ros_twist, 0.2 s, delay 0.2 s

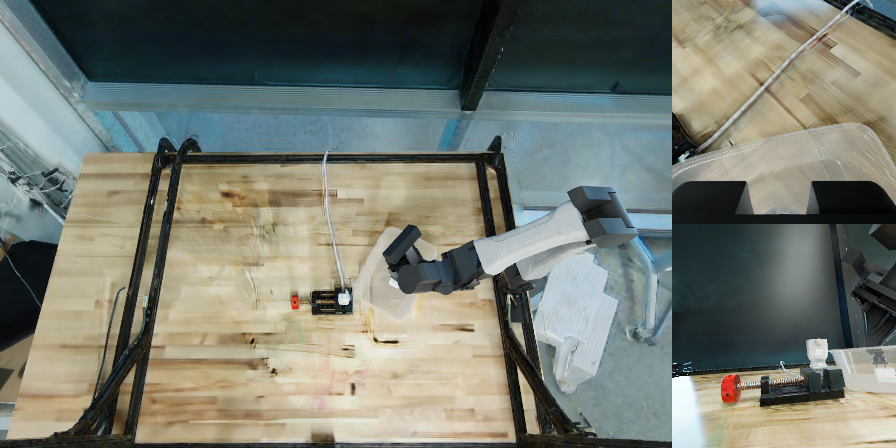R 293 -11 60, 56 -48 -68, -66 -75 -2, 9. Camera 433 316 1080, 0 -41 -91, -100 0 0

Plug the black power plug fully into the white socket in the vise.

twist: {linear: {x: -0.001, y: 0.007, z: 0.092}, angular: {x: -0.02, y: 0.03, z: 0.07}}
gripper: {position: 0.000}
